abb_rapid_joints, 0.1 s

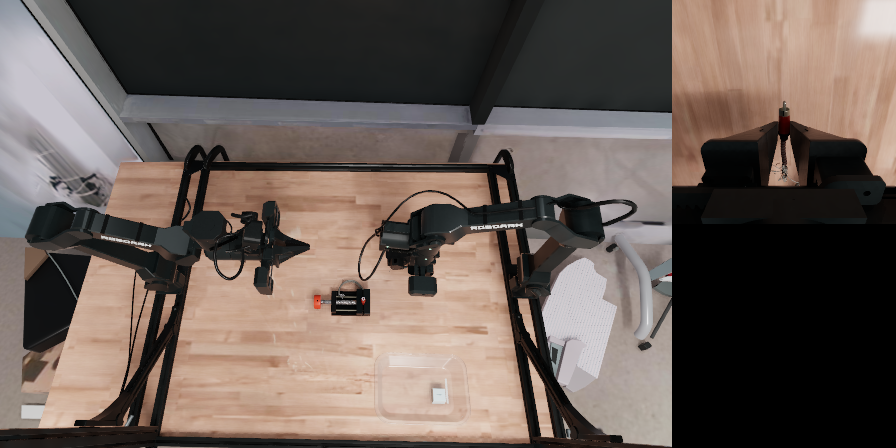R joints -5 95 66 -61 0 -4, 281 -26 89, -1 -1 -100, 3 100 -1, 10. Camera 461 326 1042, 2 -44 -90, -100 -3 -1
MoveAbsJ [-5.4,95.2,65.8,-61.2,-0.2,-3.8], vmax, fine, tool0;
g_MoveTo 10.3;

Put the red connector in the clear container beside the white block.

MoveAbsJ [6.9,95.1,67.0,-62.4,-0.9,8.6], vmax, fine, tool0;
g_MoveTo 0.0;
